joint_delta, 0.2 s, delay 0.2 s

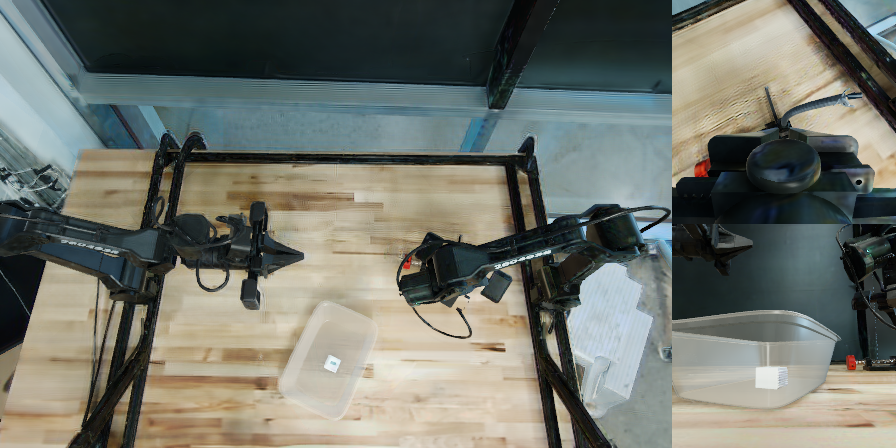R joints 7 95 61 -80 28 -45, 198 -58 105, -29 -50 -81, -86 52 -1, 10. Camera 465 296 1044, 1 -42 -91, -100 -2 0

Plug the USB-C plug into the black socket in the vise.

R504508493508499499490
